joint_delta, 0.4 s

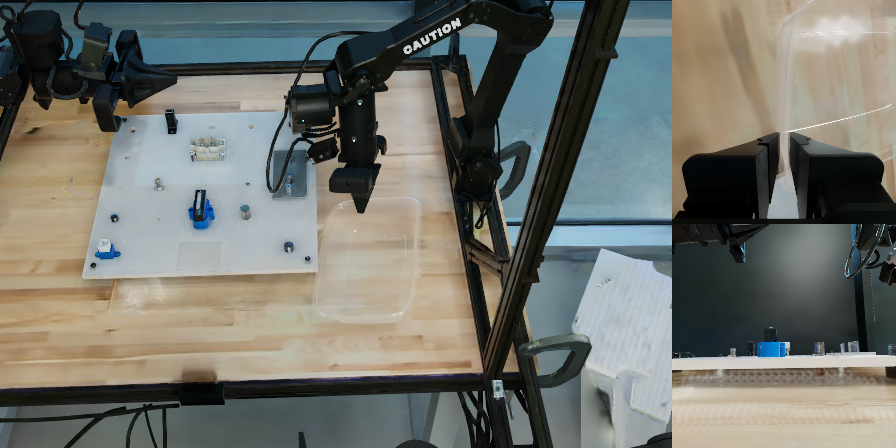R joints 9 79 52 -61 -23 23, 206 101 96, -4 39 -92, 24 90 37, 5. Camera 274 914 1015, -2 -64 -76, -100 3 0

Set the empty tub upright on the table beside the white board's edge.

R626439450634571811495
